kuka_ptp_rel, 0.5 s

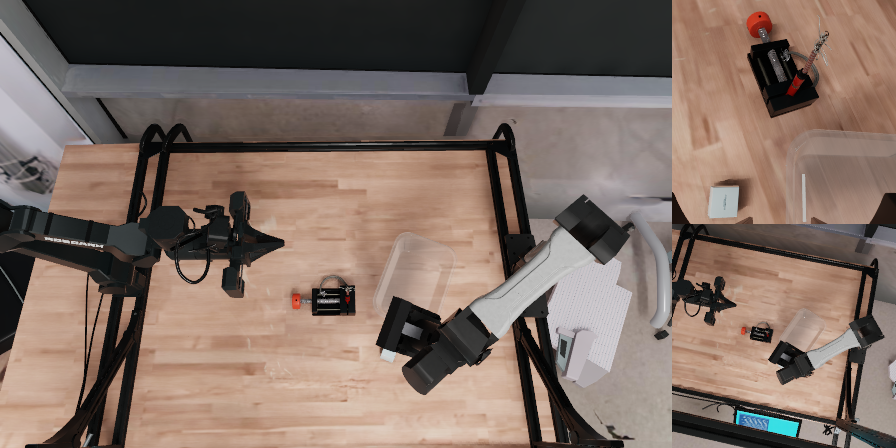R joints 38 99 68 -49 39 53, 296 134 94, 50 -40 -77, -37 -90 23, 45. Camera 450 315 1068, -1 -40 -92, -100 1 0

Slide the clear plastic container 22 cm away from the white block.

PTP_REL {A1 0.05, A2 0.00, A3 -0.08, A4 0.14, A5 0.07, A6 0.05}
GRIP(44.1)
